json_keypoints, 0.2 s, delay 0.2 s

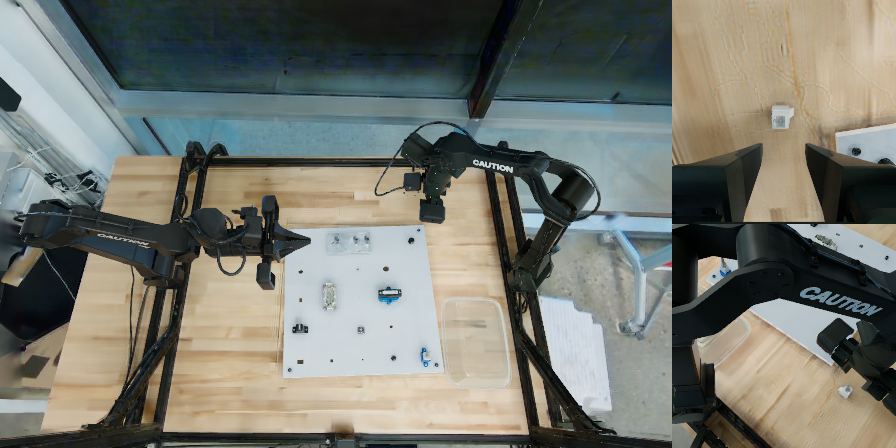R 232 -207 64, 0 0 -100, 13 99 0, 38. Camera 475 294 1025, 1 -41 -91, -100 -1 0
{"arm": {"points": [231.9, -208.0, 184.3, 228.0, -236.1, 64.2, 235.2, -178.9, 64.4]}}

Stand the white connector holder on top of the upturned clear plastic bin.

{"arm": {"points": [216.8, -209.5, 162.0, 213.2, -238.7, 42.1, 219.8, -181.8, 41.8]}}
